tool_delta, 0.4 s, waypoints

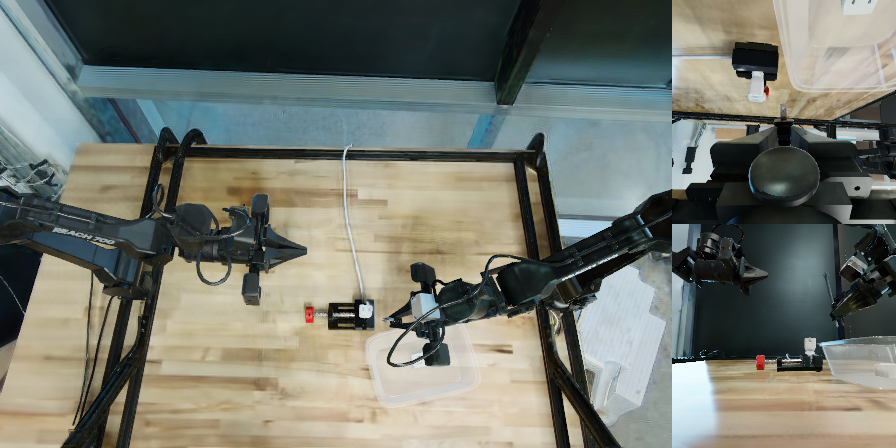R 111 907 217, -80 59 -5, 8 4 -100, 13. Camera 1036, 0 91 42, 100 0 0

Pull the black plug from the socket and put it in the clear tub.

R548555457487554487487
